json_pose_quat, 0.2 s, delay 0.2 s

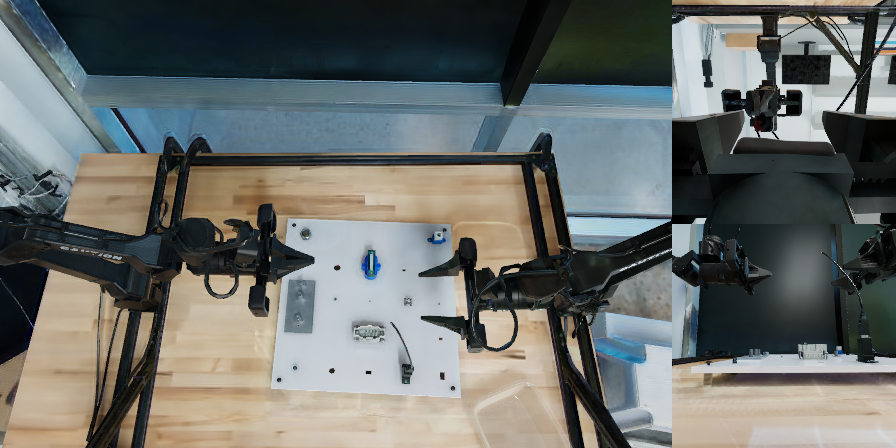R 340 47 244, 99 -2 -16, 2 100 -1, 71. Camera 482 281 1044, 1 -42 -91, -100 0 -2
{"arm": {"position": [0.340, 0.047, 0.244], "rotation": [0.648, 0.005, 0.762, -0.008], "gripper": 0.071}}

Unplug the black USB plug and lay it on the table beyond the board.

{"arm": {"position": [0.331, 0.083, 0.191], "rotation": [0.616, 0.012, 0.788, -0.011], "gripper": 0.062}}
